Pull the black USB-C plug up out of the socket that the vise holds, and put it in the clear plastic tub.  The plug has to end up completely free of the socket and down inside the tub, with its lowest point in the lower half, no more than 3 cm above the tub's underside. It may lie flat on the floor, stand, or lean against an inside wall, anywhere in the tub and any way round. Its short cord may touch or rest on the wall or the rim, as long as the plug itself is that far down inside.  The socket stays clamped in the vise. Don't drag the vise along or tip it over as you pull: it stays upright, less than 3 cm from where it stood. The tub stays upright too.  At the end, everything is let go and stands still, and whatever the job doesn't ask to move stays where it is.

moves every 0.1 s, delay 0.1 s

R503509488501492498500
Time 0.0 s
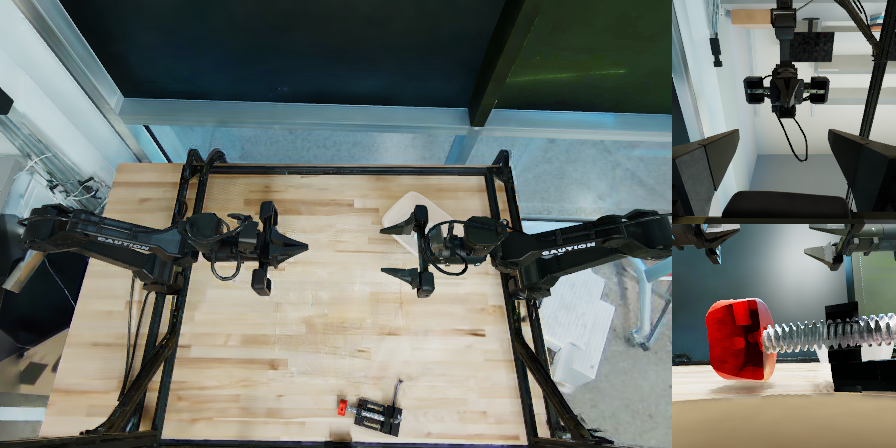C564 R520689332400500502498500400080

R506519475503485497500
R505517480503488497500
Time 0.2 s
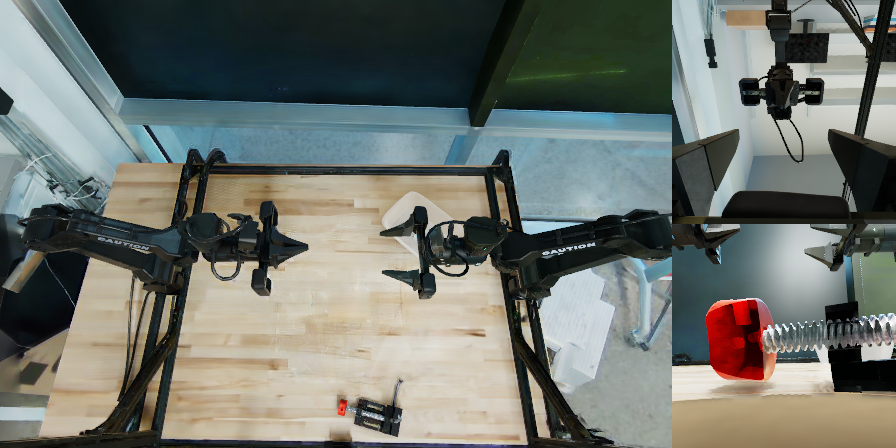C564 R521690329400501495505500400080

R504515481503488497500
R505519476503485496500
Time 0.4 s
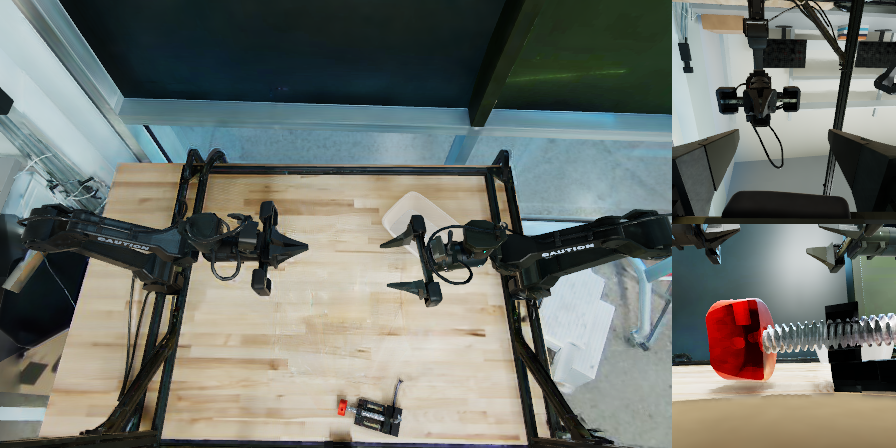C564 R522693325401503486514502401080

R505517479502488497500
R505516479502488497494
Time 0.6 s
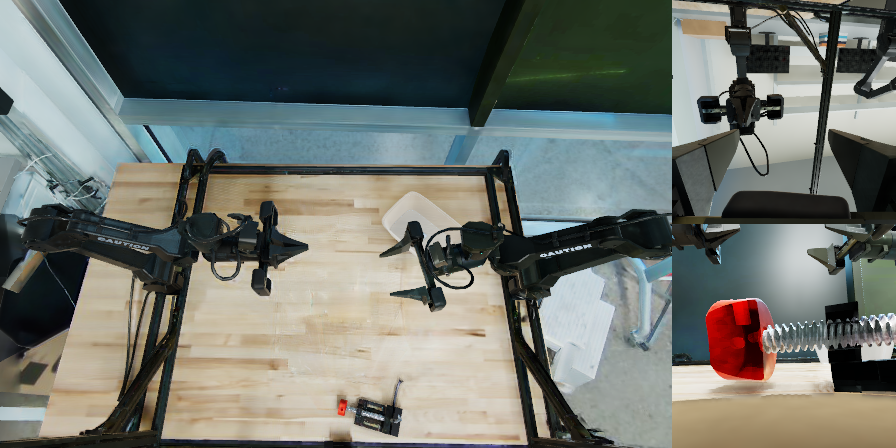C564 R523697320403506476524504403080

R506519476503485496494
R505516480502487497500
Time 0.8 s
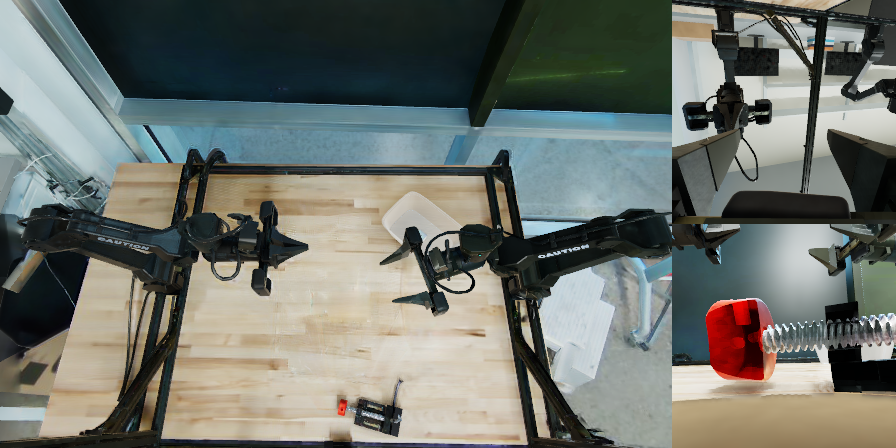C564 R524700316405508469531504405077

R505516480502487497500
R506520476503485496500
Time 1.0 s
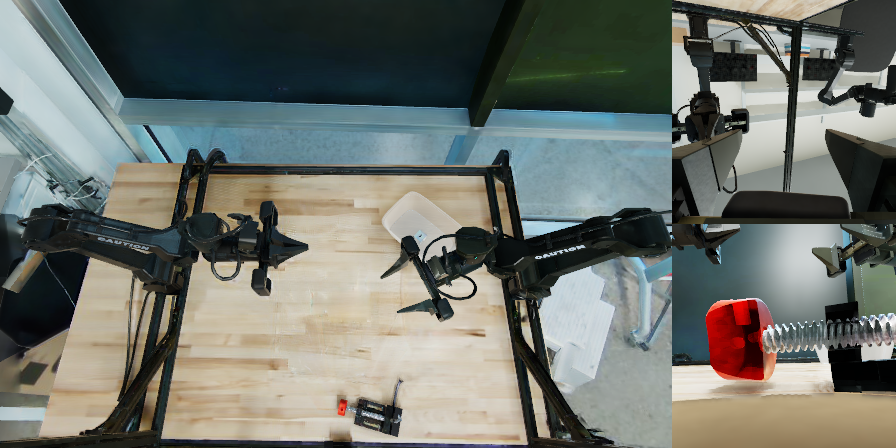C564 R525703312409510460541505409075

R505517480503488497500
R505516480503488497500
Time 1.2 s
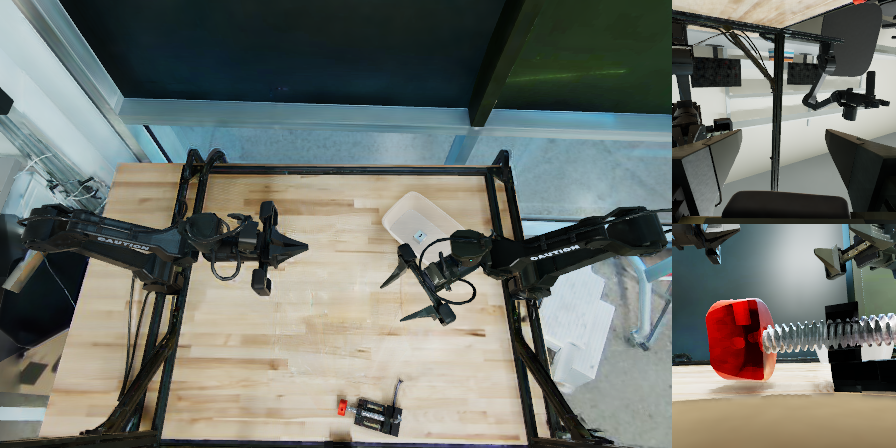C564 R527707307414513451550505414075

R506520475503485496500
R505515480502488497500
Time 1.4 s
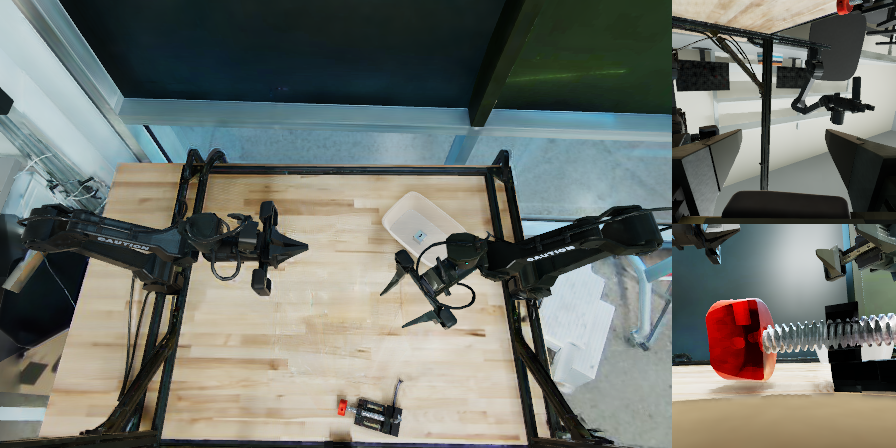C564 R527710303418516445557505418075

R505515480502487497494
R505519475503484496494
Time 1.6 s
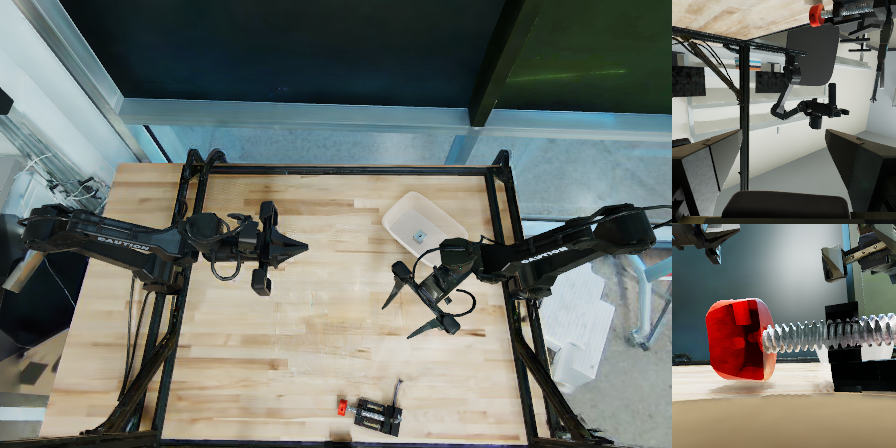C564 R529713299424518437564505424074

R505515480502488497500
R505515480503488497500
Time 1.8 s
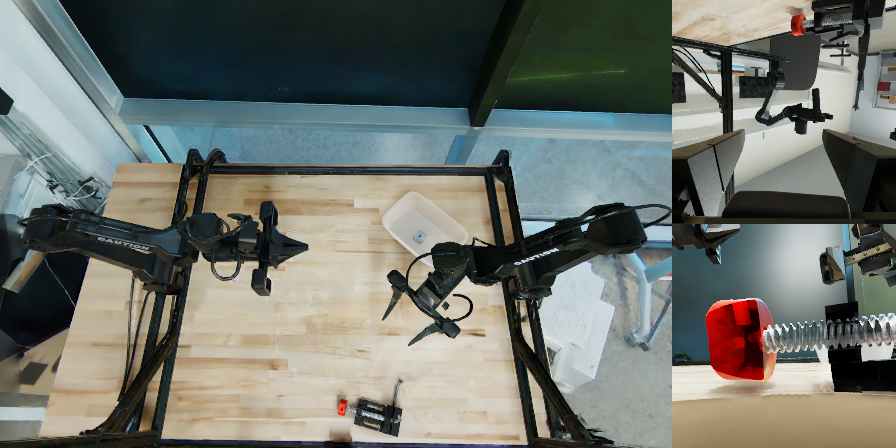C564 R530716294432521430573505431070

R504520475503485496500
R504514480502487497500
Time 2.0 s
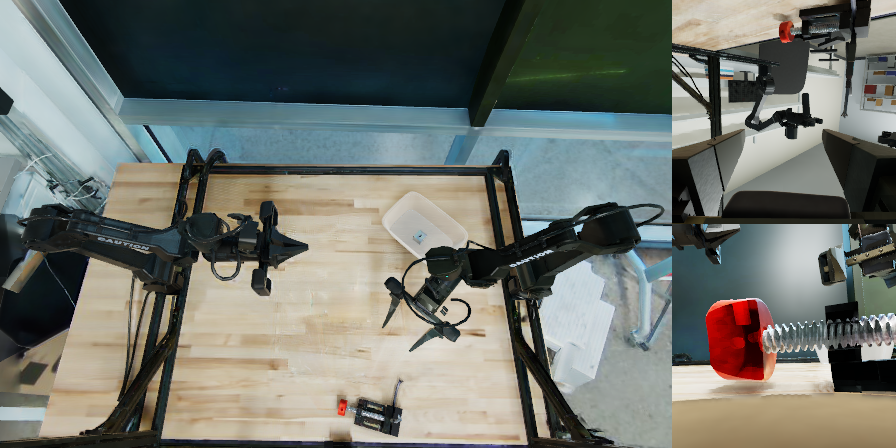C564 R530719290438524425577504437069

R504514480502488497495
R505519474503485496495
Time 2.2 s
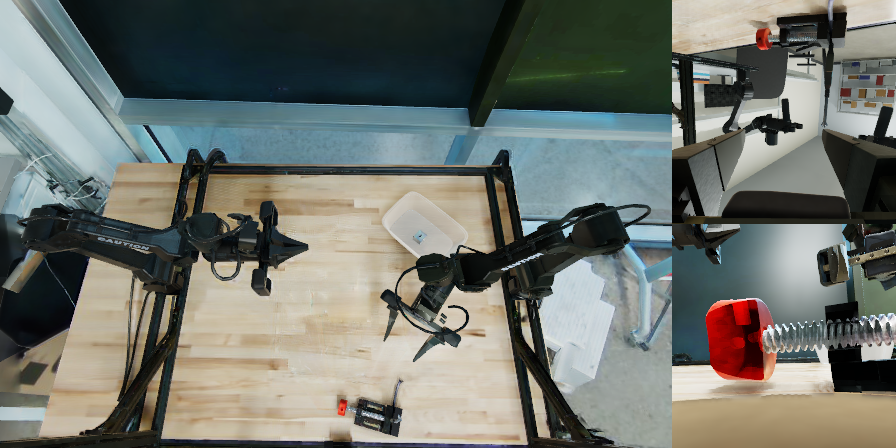C564 R531722286446526420583503445069

R504514479503488497500
R503513481502488497500
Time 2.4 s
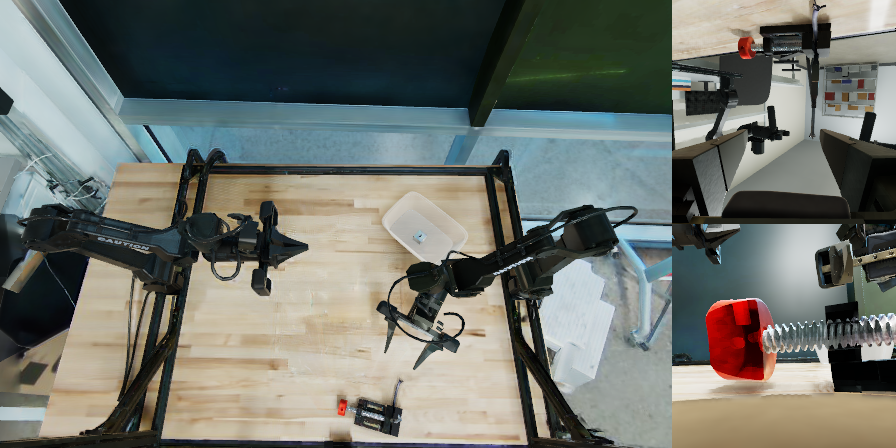C564 R533726281455529415589503454065

R502514479502487497500
R503514479502487497500
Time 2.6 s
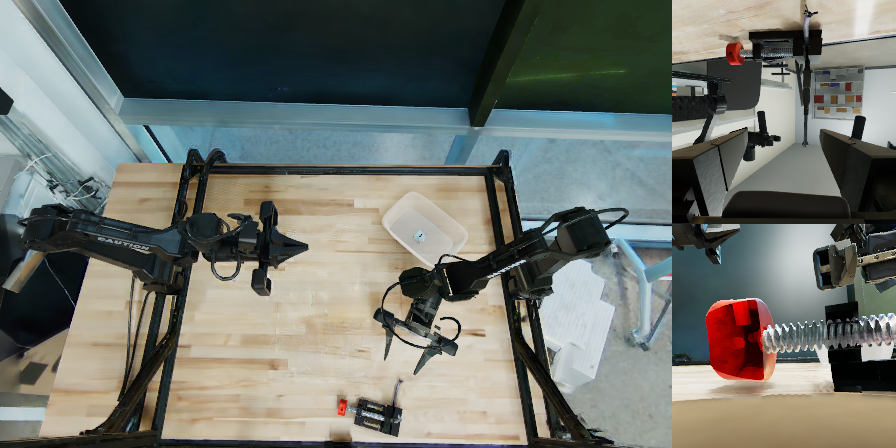C564 R533728277462531413592501460065

R501511483502492498500
R500509485501495499500
